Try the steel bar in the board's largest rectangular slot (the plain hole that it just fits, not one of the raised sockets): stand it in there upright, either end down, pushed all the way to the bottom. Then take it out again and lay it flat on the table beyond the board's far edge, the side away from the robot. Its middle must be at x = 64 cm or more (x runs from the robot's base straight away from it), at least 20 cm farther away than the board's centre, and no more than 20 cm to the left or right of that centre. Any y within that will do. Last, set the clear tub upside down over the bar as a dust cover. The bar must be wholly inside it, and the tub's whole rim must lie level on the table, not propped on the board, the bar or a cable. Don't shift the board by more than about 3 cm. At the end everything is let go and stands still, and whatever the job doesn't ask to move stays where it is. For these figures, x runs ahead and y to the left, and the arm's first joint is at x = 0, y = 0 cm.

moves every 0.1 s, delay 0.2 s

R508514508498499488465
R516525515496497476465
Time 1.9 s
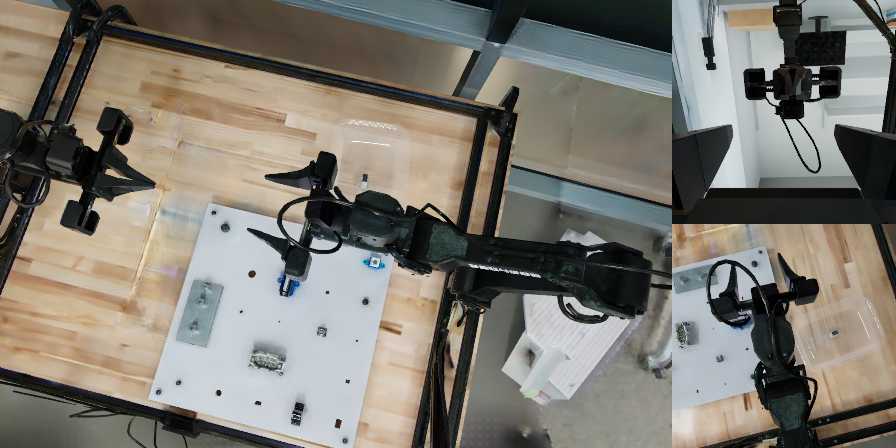C577 R470684301404507528472496404080

R521533518495497469477
R521533517495497470495
R521532518496497470500
R522533519495497470500
R521533517495496470500
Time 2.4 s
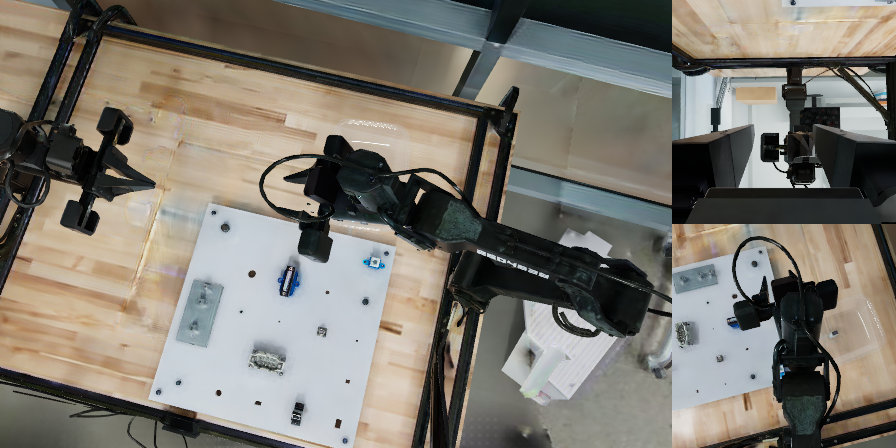C577 R480699309417552521475500403045

R521532518495497470500
R522532519496497470500
R522532518495497469500
R523533519495497469500
R523532519495497469500
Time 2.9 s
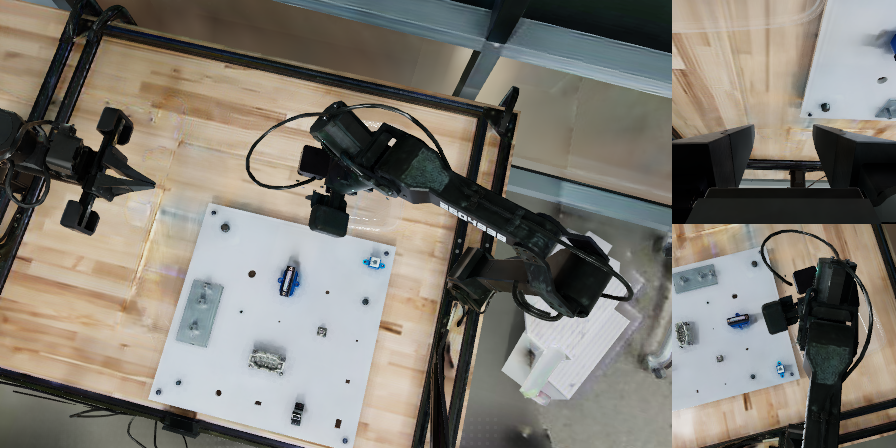C577 R490713317450586511481501402045

R522531519496497470500
R522531519496497470500
R514519511497499482500
R504506504499500494500
hold
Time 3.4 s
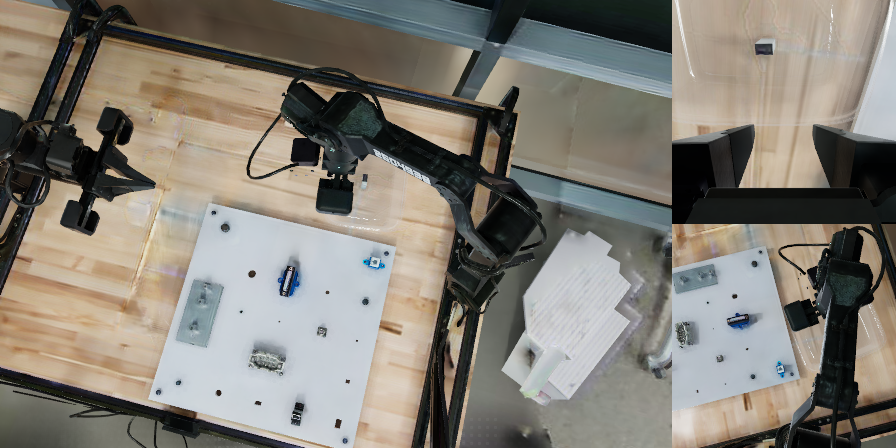C577 R502729326501600500488500401045

hold
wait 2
R513507502
R525514503
R523513503
R516512503
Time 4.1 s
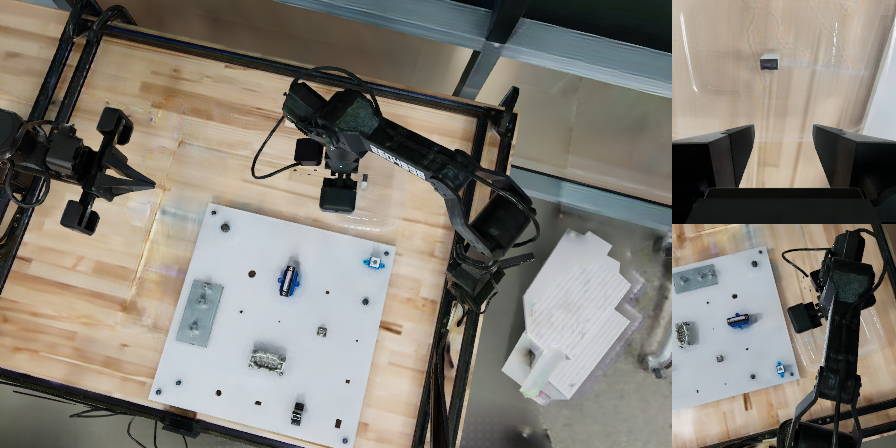C577 R507732327500600500487500401045

R514513502
R514514502
R508512501
R504511500
R502510500
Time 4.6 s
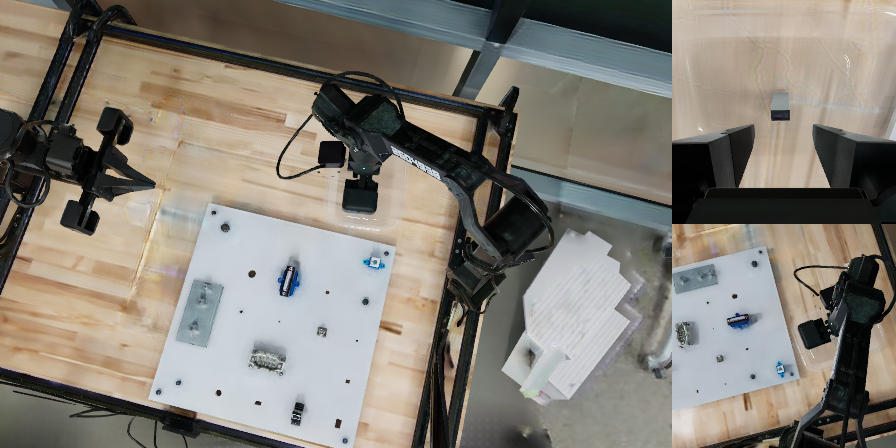C577 R513737328500600500487500401045

R502507500
R501506500
R501506500
R501507500
R501506500
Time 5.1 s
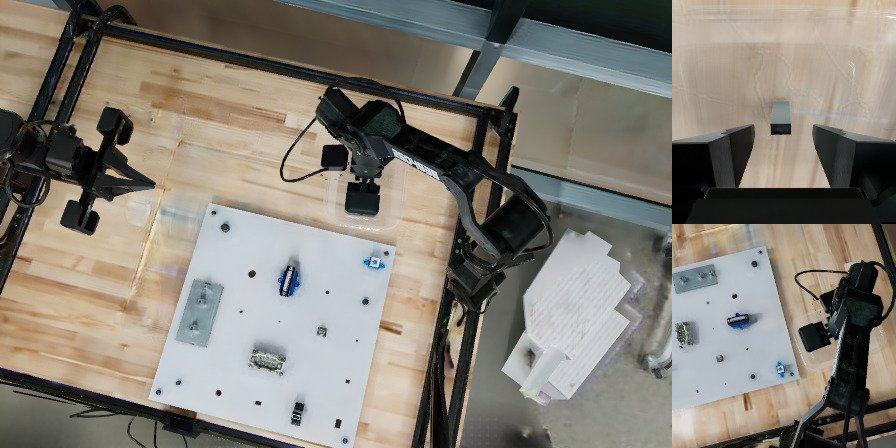C577 R514741328500600500487500401045

R500506500
R500504500
R500502500
hold
hold
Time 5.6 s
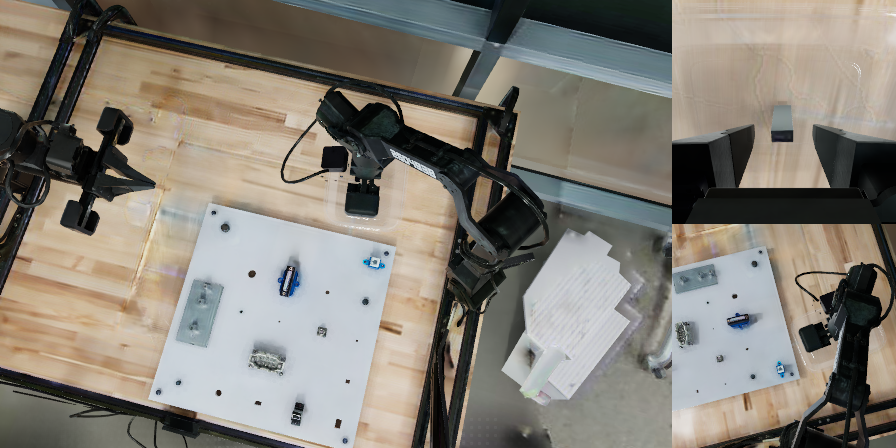C577 R514743328500600500487500401045

hold
R500500500501500500460
R500500499500500500460
R501500500500500500468
R500500500500500500485
R501500500500500500485
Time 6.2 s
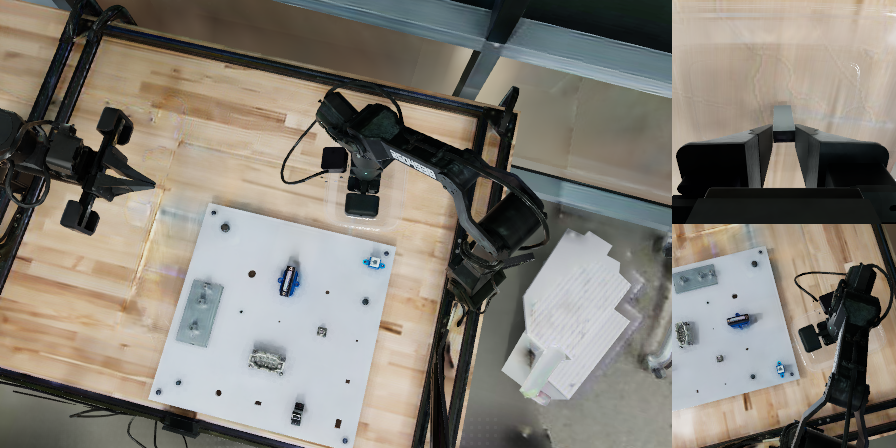C577 R514743328500600500487500401016

R500500500500500500485
hold
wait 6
R500483498
R500466497
R498452488501501499490
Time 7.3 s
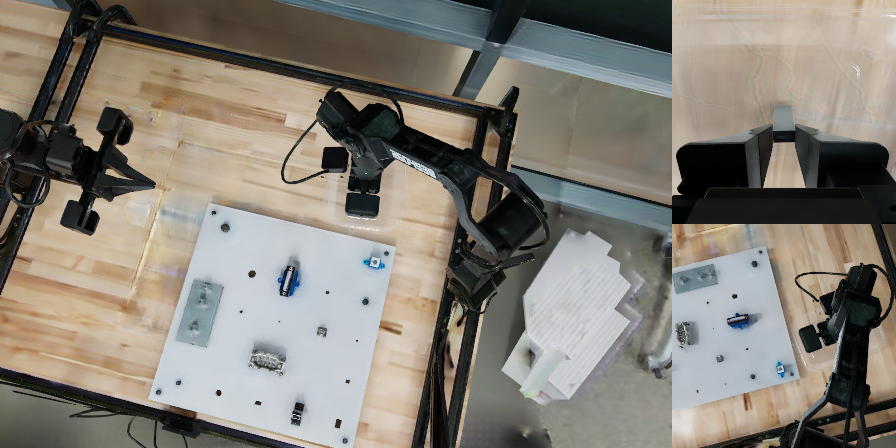C577 R514742328499600501487501401016

R498449478
R493464460501501498490
R489482448501501497490
R486494440501502497490
R485497438502502497490
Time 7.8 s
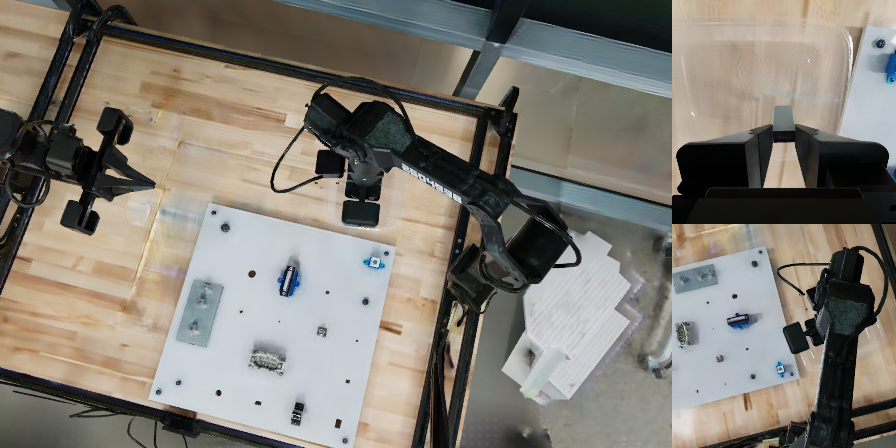C577 R510723313503600502486502401016

R486499437502502497490
R485499436501502497490
R486499436501503497490
R486499436501502497490
R491500435502502496490
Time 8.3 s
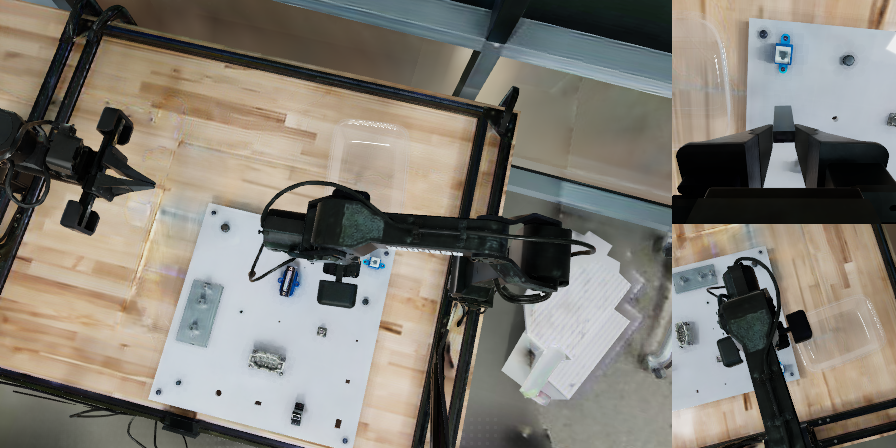C577 R503721281509599505484506402016

R495500435502502496490
R498501435502502495490
R499501435502503495490
R499502434502503495490
R499502433502502495490
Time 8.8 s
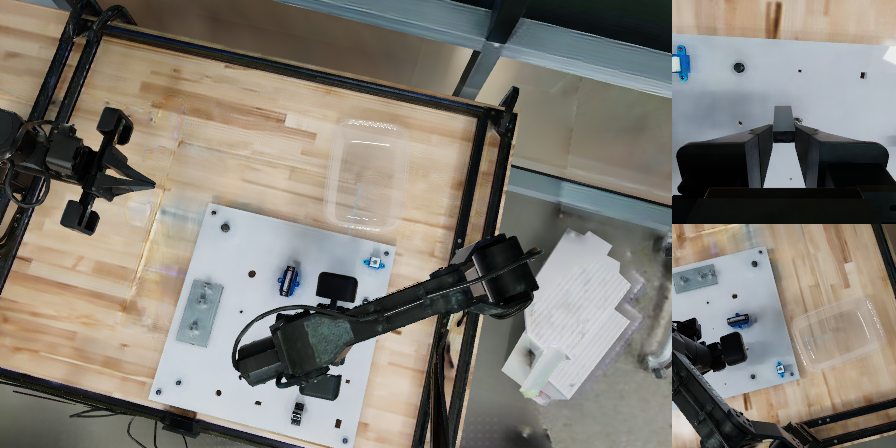C577 R499722251516598508482511402016

R498504437501502496490
R498504440501502498490
R499512457501502498490
R498519471501501498490
R497525484
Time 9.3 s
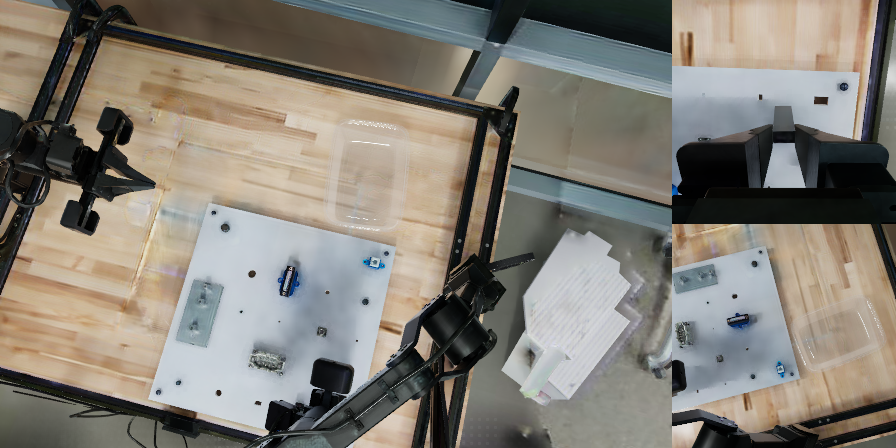C577 R499725220523597510479515403016

R498526486
R499516492
R500506498
hold
hold
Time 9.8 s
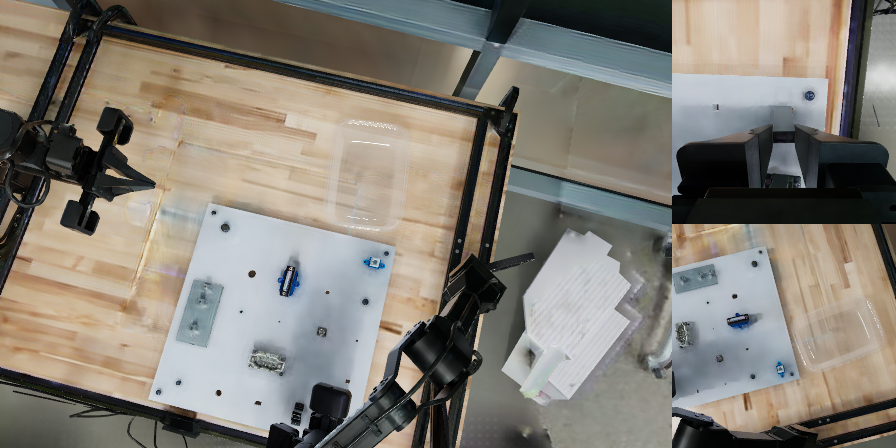C577 R498735213525596511479517404016

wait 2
R501501501
R502504502
R501506502
R501507501
R498504499
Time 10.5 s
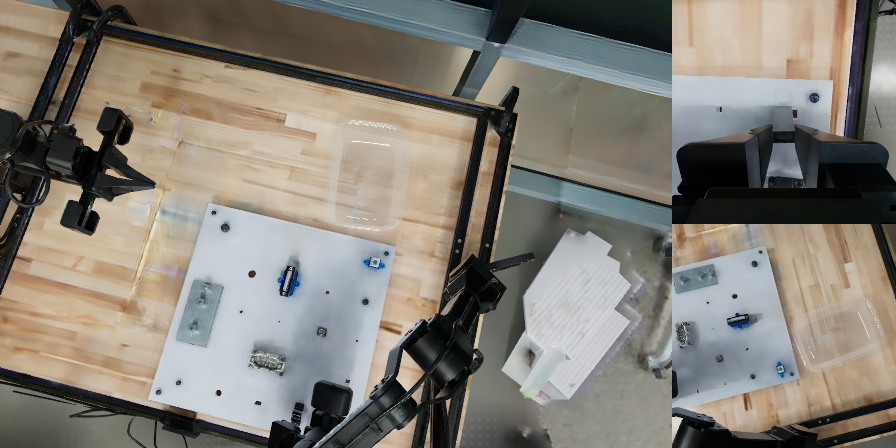C577 R498736214525596511479517404016

R497503497
R496501496
R495501496
R497501497500500502490
R498502499499500504490
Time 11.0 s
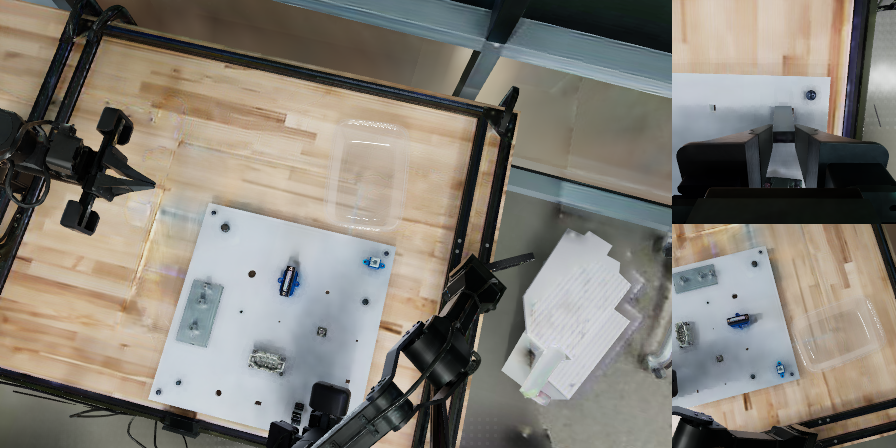C577 R497737213525596511479517404016

R500503500497500507490
R501504501495501509490
R502504500494501510490
R502501500494501510490
R502501500495501511490
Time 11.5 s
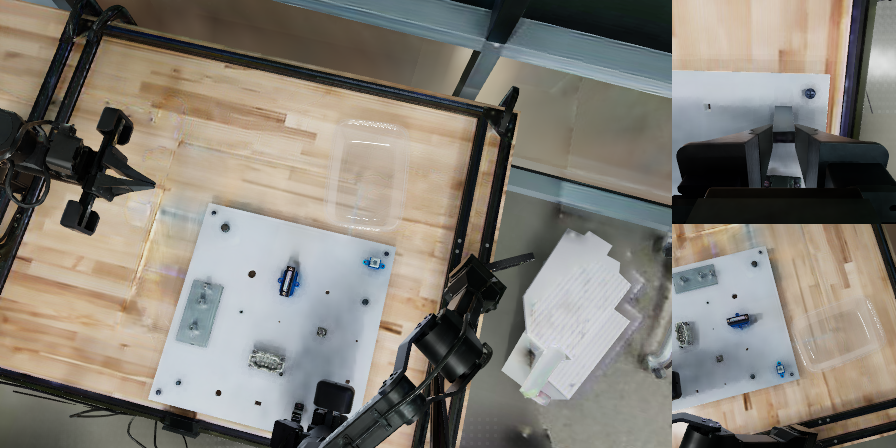C577 R498738213514599507477510403016

R502502500495501511490
R502501500497500506490
hold
R499499498
hold
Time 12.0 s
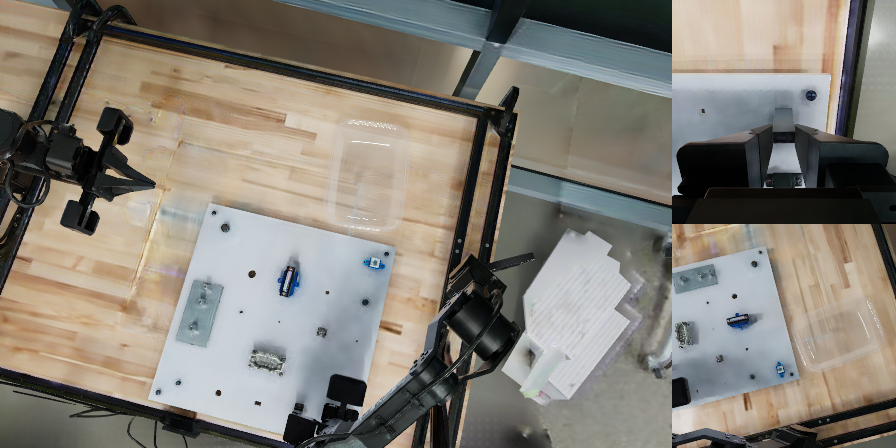C577 R498739214501600501475501403016

R500505499
R499508499
R500509500
R500505500
R500505500
R500505500
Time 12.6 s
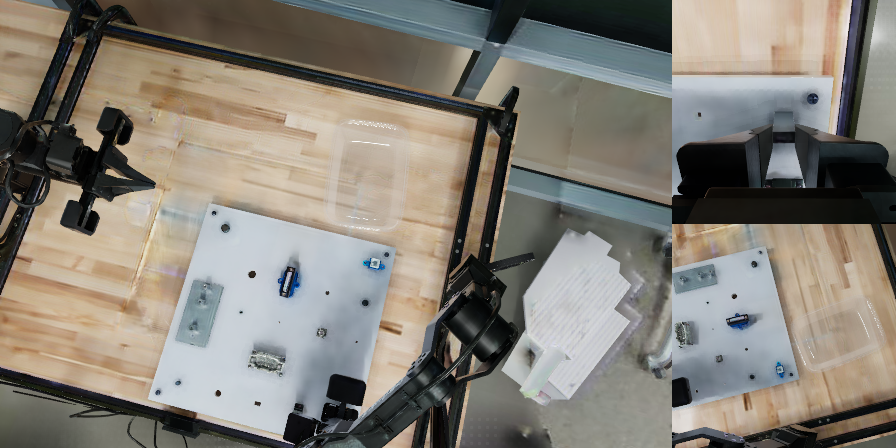C577 R498742213500600501475501403016

R501507500
R500507501
R500507500
R500503500
hold
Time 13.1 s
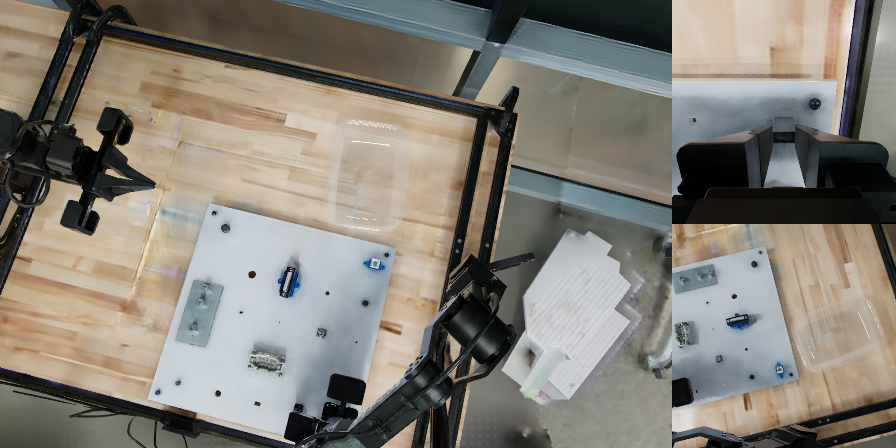C577 R498744213500600500475500403016

hold
hold
R500501500500500500514
R500501501500500500511
R500500501500500500509
R500500501
